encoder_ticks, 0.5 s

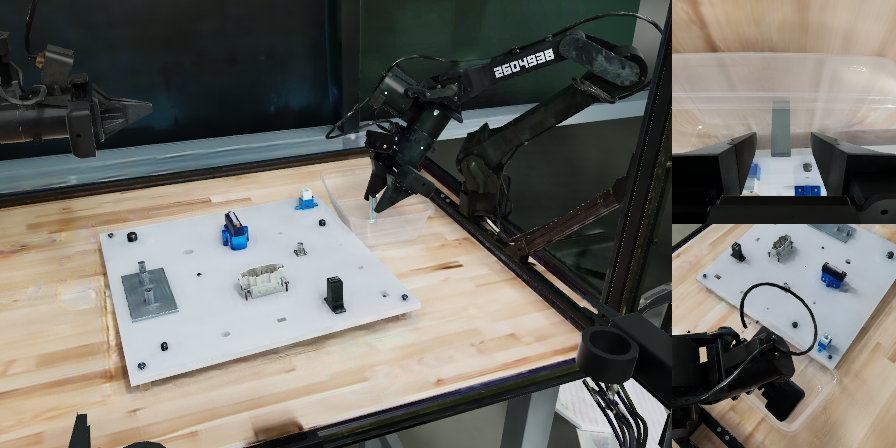R joints -37 39 15 -36 -19 -30, 175 -63 44, 57 -2 -82, 4 100 0, 46. Camera 577 846 522, -30 -83 -47, -94 34 0
1626,2492,2221,1637,1832,1711,46

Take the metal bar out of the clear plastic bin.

1626,2492,2220,1637,1832,1711,1
